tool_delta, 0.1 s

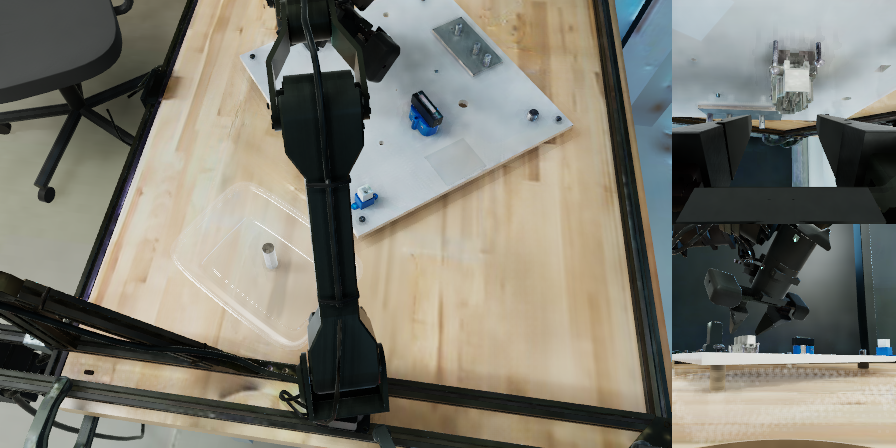R 62 613 659, 64 64 43, -56 0 83, 51. Camera 692, 0 88 47, 100 0 0

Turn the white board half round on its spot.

R498504502506501505501
